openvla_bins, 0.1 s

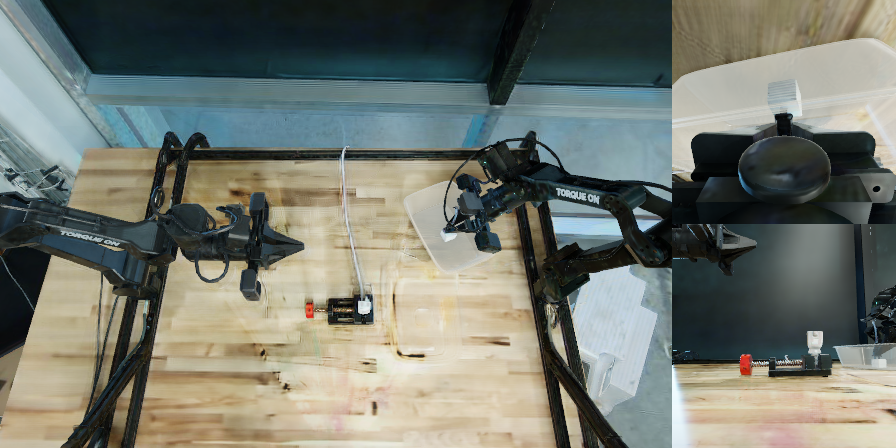R 273 7 1048, -61 44 66, 15 88 -45, 12. Camera 999, -2 -43 -90

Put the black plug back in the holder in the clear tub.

128 128 127 129 127 128 0
